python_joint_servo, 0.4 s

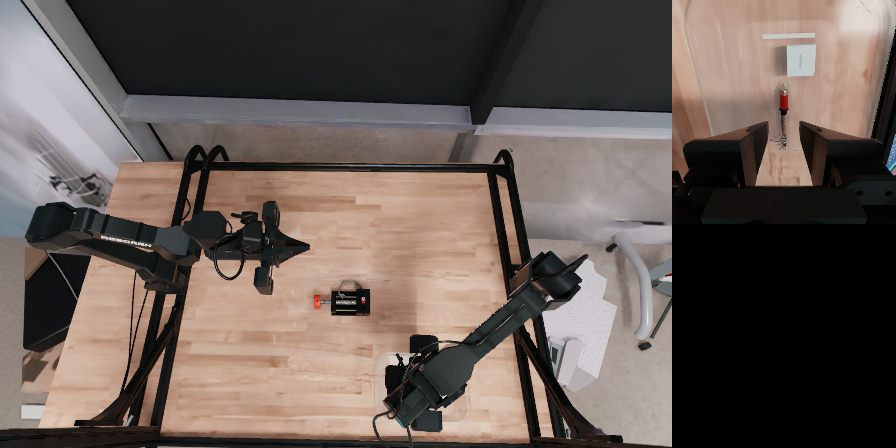R joints 40 116 87 -62 -1 42, 288 245 66, 0 0 -100, 3 100 0, 28. Camera 461 326 1042, 2 -44 -90, -100 -3 -1
arm.servo_j([0.699, 2.017, 1.527, -1.074, -0.010, 0.733])
arm.gripper.move(0.028)

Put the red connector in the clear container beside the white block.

arm.servo_j([0.546, 1.867, 1.579, -1.283, -0.010, 0.577])
